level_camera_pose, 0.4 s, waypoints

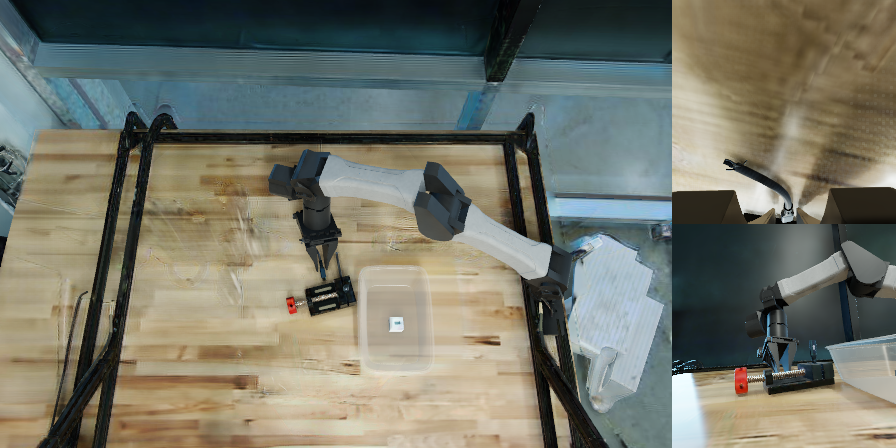R -21 1067 341, -2 90 -44, 96 13 23, 18. Camera 1083, 1 93 38, 100 -1 0
R495767335498590456596513523018

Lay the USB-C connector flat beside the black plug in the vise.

R495758336493593465595517526018
